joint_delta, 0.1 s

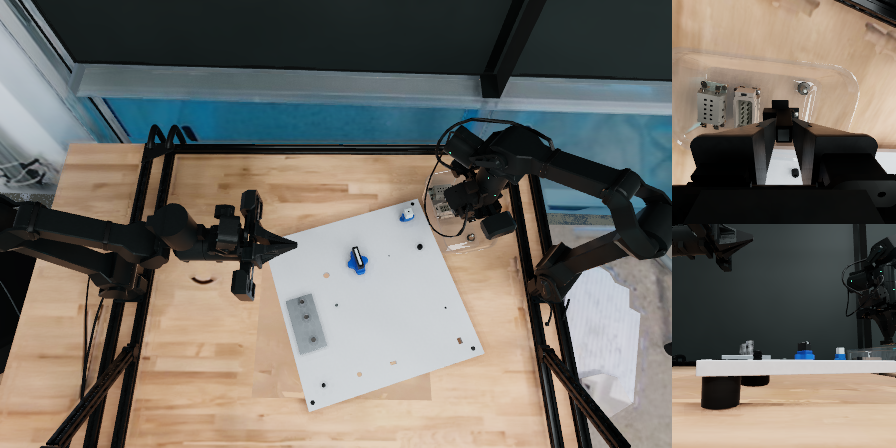R joints -42 81 58 -68 1 -62, 163 -152 106, -1 -1 -100, -34 94 0, 13. Camera 460 311 1030, 1 -42 -91, -100 -1 0

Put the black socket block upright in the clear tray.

R484516465552500485487
